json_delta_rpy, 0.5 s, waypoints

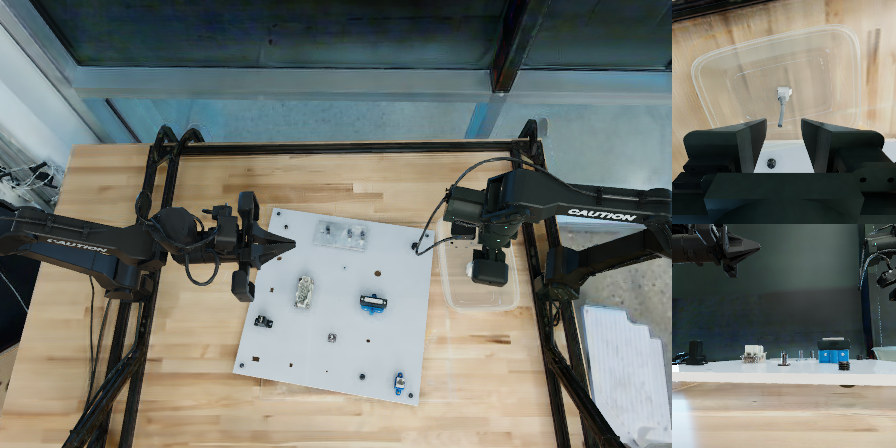R 169 -44 133, -1 0 -100, 18 98 0, 35. Camera 438 296 1039, 3 -40 -91, -100 -1 -3

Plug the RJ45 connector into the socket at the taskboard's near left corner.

{"arm": {"position": {"x": -0.3, "y": -0.5, "z": -43.6}, "rotation": {"roll": 0.0, "pitch": 0.5, "yaw": -0.1}, "grip": 0.36}}
